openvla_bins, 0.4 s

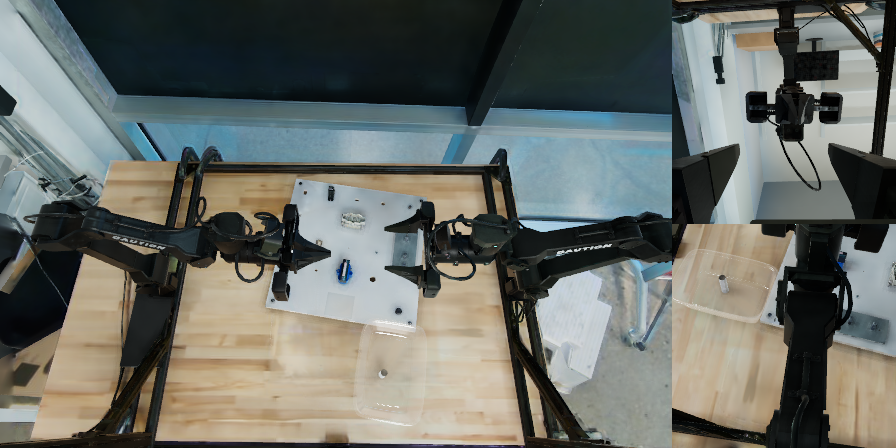R 107 48 803, -100 -1 7, -5 88 -47, 80. Camera 1046, 0 -42 -91

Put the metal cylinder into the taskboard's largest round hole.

133 163 138 133 142 107 212
